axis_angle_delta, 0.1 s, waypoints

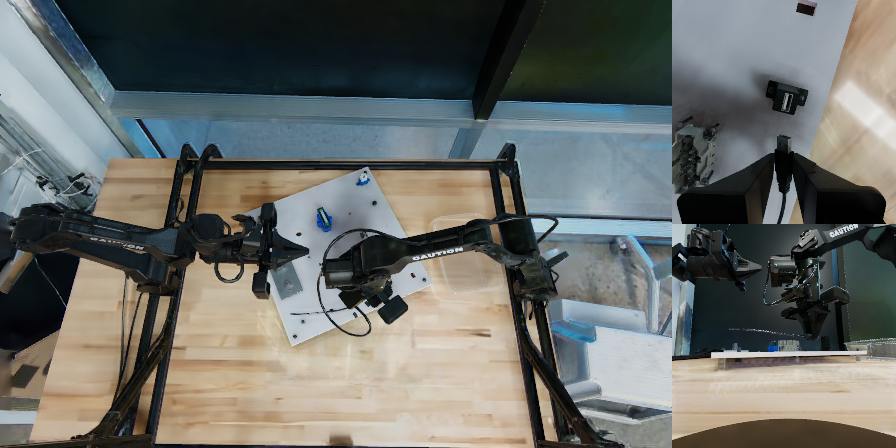R 394 22 70, -2 0 -100, -59 81 1, 16. Camera 470 290 1038, 1 -42 -91, -100 0 -1

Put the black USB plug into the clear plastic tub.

position: -5.1 1.0 4.3; rotation: 0.37 -0.63 -0.68 14.9; gripper: 0.0
